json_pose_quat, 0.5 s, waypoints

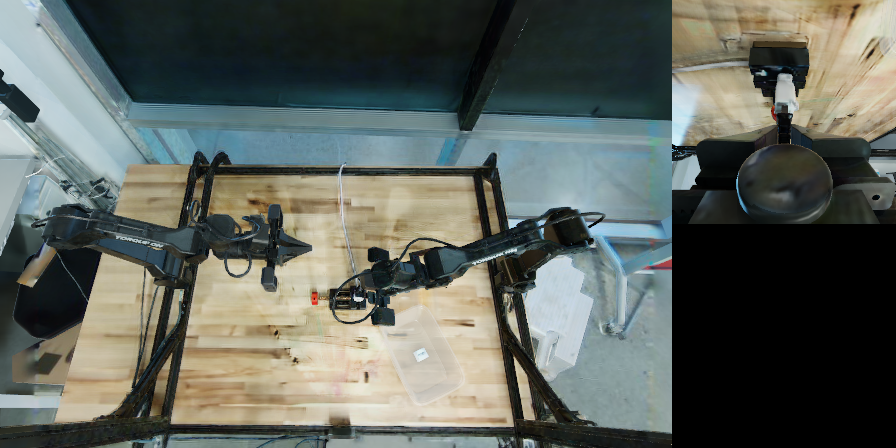R 416 57 103, 66 2 -75, -4 100 -1, 13. Camera 474 306 1045, 1 -42 -91, -100 -2 0
{"arm": {"position": [0.416, 0.057, 0.103], "rotation": [0.353, -0.018, 0.935, 0.003], "gripper": 0.013}}

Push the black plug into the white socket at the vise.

{"arm": {"position": [0.415, 0.057, 0.092], "rotation": [0.353, -0.020, 0.935, 0.003], "gripper": 0.000}}
